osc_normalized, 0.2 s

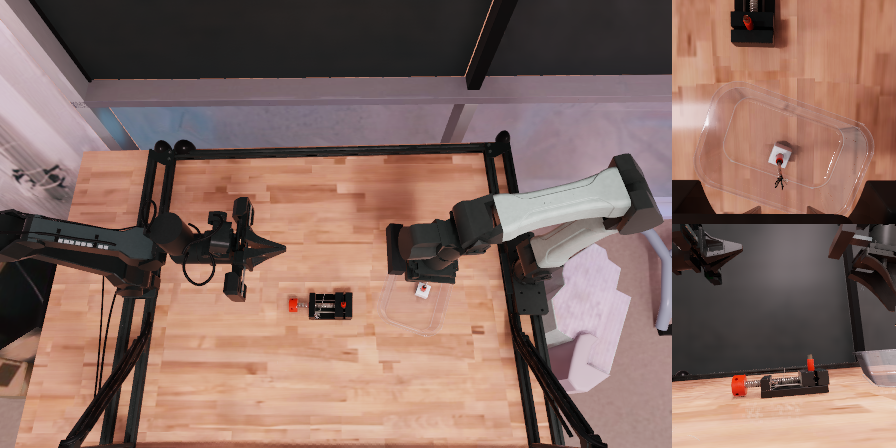R 233 29 147, 23 0 -97, 0 -100 0, 39. Camera 442 316 1080, 0 -39 -92, -100 1 0

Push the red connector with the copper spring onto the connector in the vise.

[0.020, 0.016, -0.120, 0.003, -0.004, 0.000, 0.06]
